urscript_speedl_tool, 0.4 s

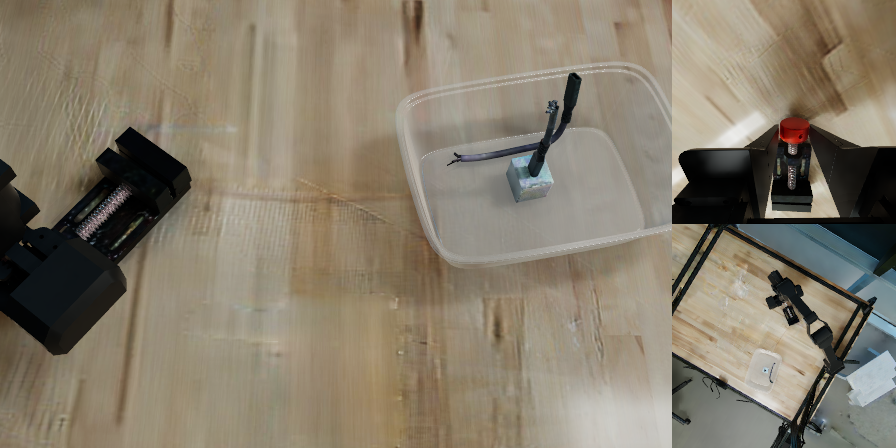R -209 520 224, 2 100 -2, -80 3 60, 32. Camera 552, 1 89 46, 100 -2 0

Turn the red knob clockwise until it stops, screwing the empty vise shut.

speedl(in_tool([0.000, -0.009, 0.001, -0.74, 0.00, -0.01]), a=5)
rq_move(174)
